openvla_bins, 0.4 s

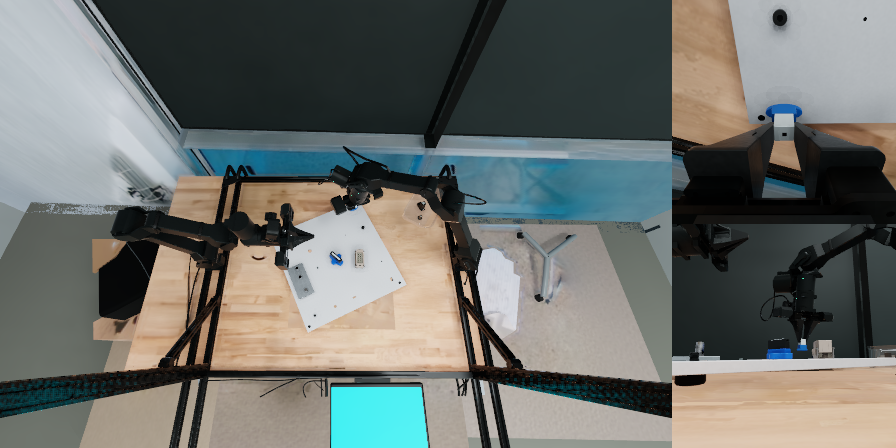R 70 -72 1060, -8 27 96, -91 38 -18, 16. Camera 1025, -1 -42 -91

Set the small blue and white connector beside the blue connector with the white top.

128 114 96 128 128 128 0
